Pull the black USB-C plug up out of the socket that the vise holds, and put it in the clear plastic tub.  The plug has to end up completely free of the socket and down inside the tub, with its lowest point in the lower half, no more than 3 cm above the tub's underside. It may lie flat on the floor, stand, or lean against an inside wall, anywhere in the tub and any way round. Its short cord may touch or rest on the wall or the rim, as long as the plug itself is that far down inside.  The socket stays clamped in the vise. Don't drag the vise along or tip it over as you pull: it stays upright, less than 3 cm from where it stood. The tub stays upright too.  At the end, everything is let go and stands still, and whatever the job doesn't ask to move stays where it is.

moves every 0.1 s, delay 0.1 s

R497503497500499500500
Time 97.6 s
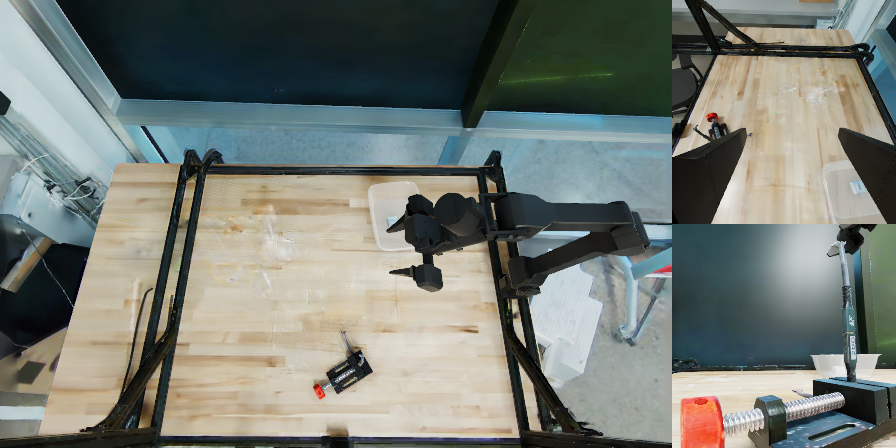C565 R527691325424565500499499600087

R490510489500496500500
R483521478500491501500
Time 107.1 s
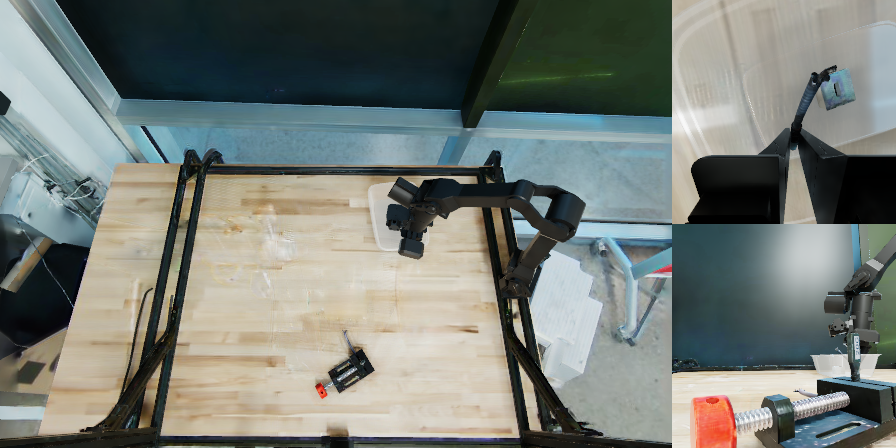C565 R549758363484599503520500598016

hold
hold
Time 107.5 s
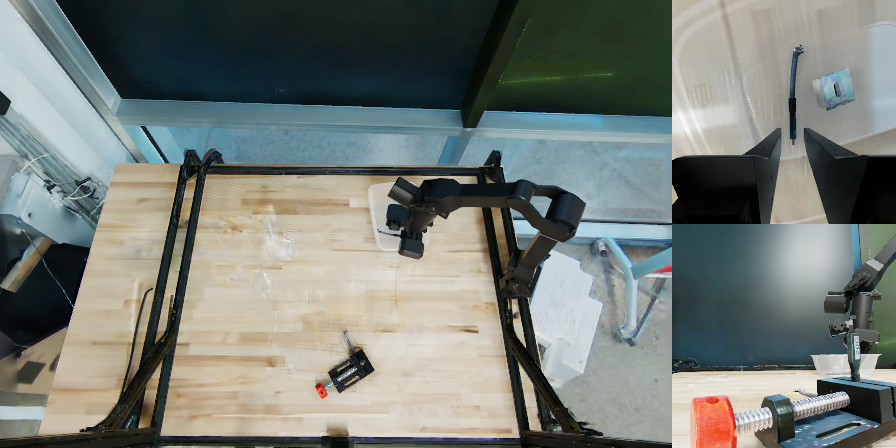C565 R549758363484599503520500598021

R500494500
R500488500
R500485500
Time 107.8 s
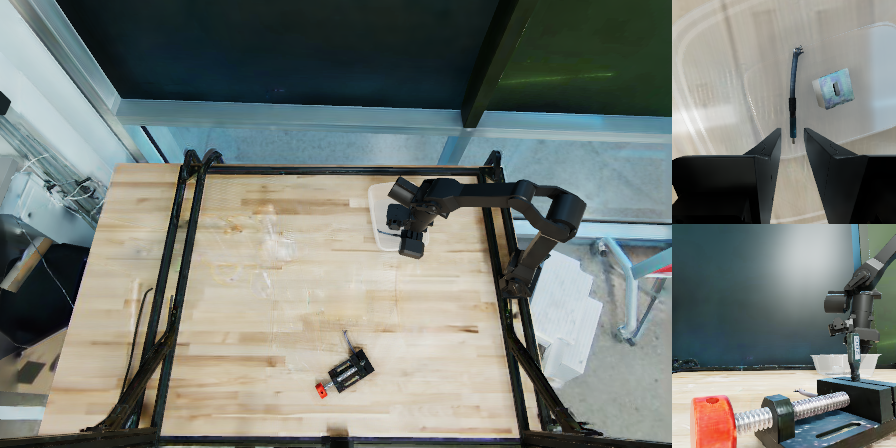C565 R550757363484599503520500598021

R500485500
R500485500
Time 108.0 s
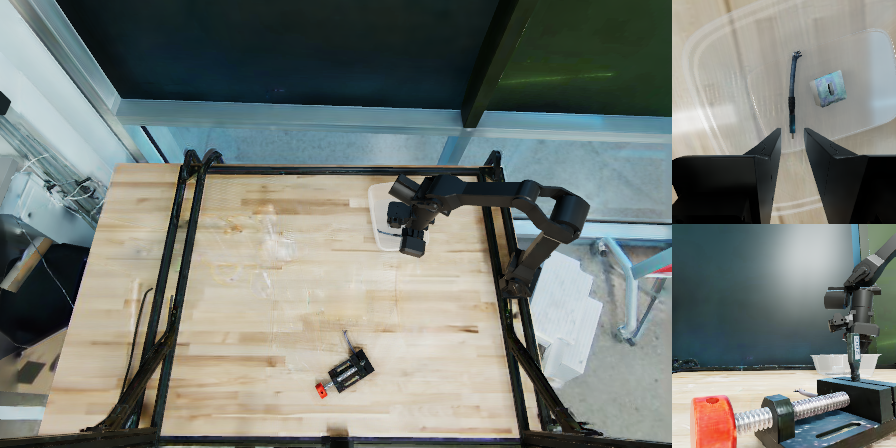C565 R550754363484599503520500598021

R500489501
R499490501
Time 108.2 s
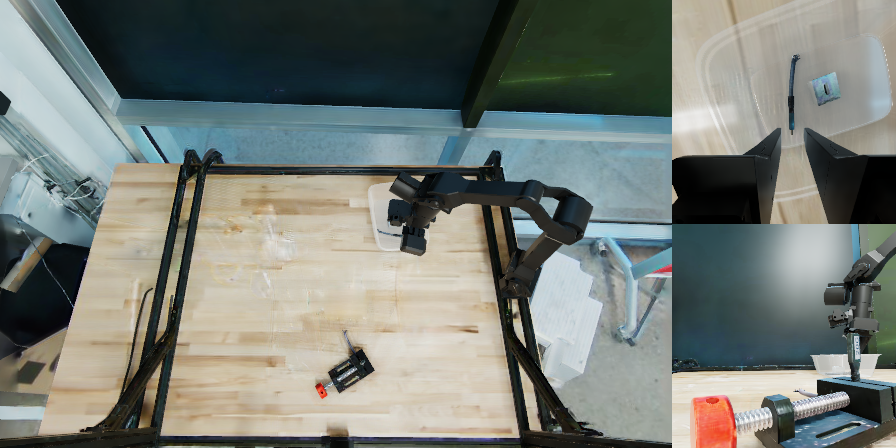C565 R550751363484599503520500598021

R499487500
R499484500
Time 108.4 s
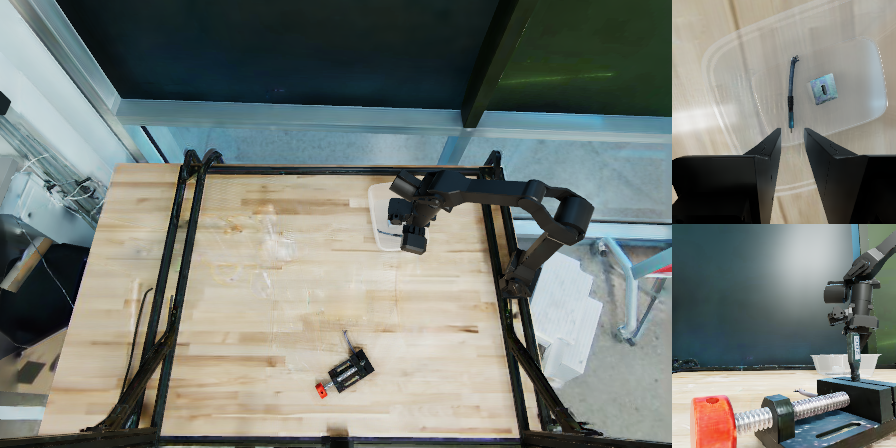C565 R549749363484599503520500598021

R500485500
R500485500
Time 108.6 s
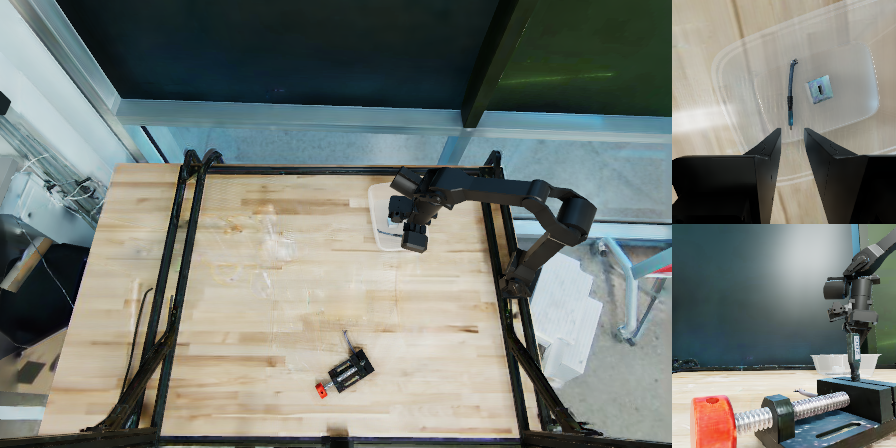C565 R549747363484599503520500598021

R500490500
R500495500
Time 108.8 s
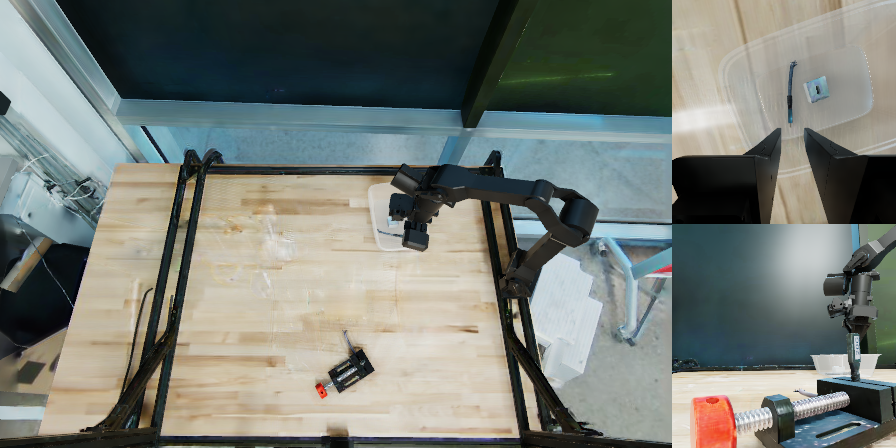C565 R549743363484599503520500598021

R500500500
hold
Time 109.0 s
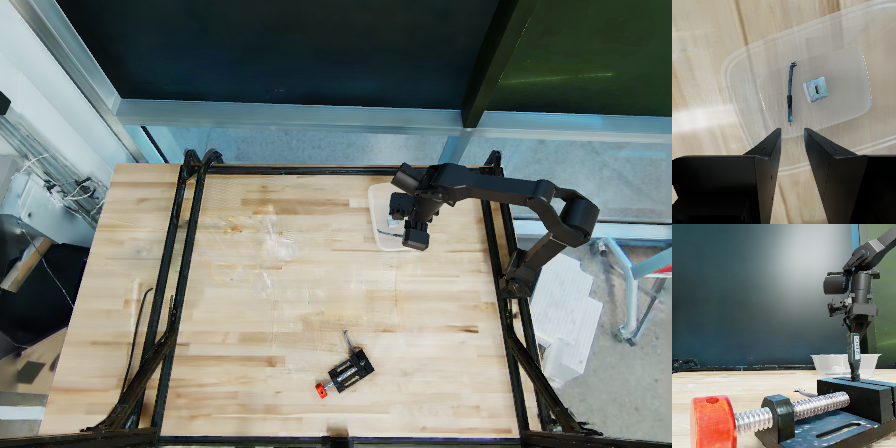C565 R549743363484599503520500598021

hold
hold
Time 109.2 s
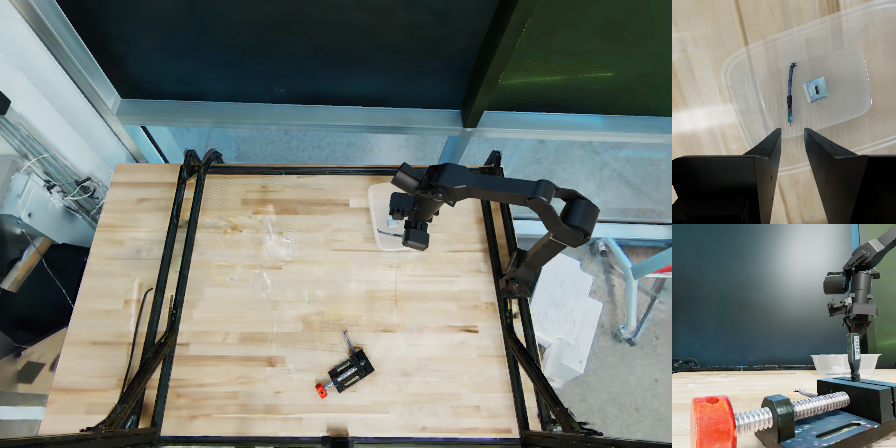C565 R549743363484599503520500598021

hold
hold
